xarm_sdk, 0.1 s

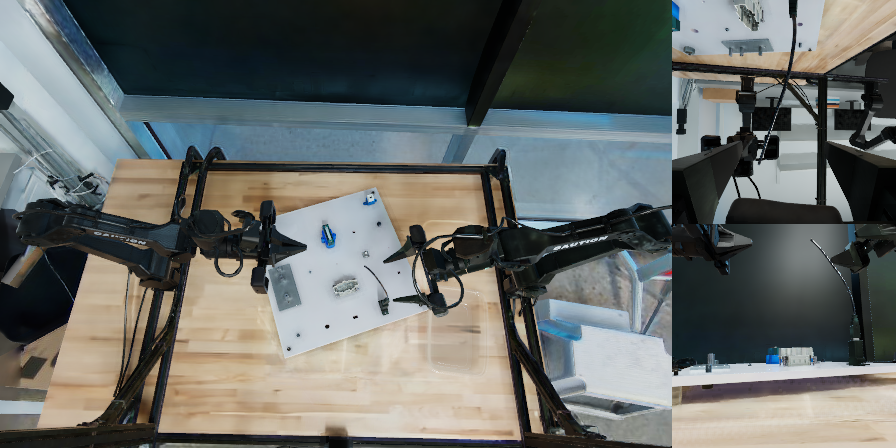R 349 47 239, 92 17 -35, -19 98 -1, 80. Camera 467 296 1039, 0 -43 -90, -100 0 0
arm.set_servo_cartesian([348.7, 47.3, 238.9, -177.6, 69.3, -166.8])
arm.set_gripper_position(850)

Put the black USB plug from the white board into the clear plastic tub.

arm.set_servo_cartesian([330.7, 48.7, 186.6, -178.7, 63.7, -164.4])
